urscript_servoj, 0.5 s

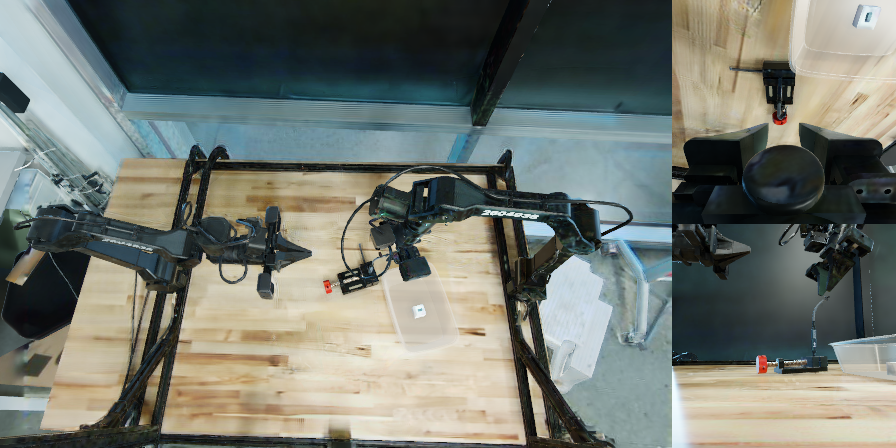R joints -9 95 88 -66 -8 -27, 363 -33 187, 31 10 -94, -33 94 -1, 30. Camera 465 287 1027, 2 -42 -91, -100 -3 -1
servoj([-0.1527, 1.6585, 1.5438, -1.1538, -0.1422, -0.4710])
rq_move(159)

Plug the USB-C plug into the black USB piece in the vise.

servoj([-0.1678, 1.5934, 1.5977, -1.2742, -0.1487, -0.4876])
rq_move(154)
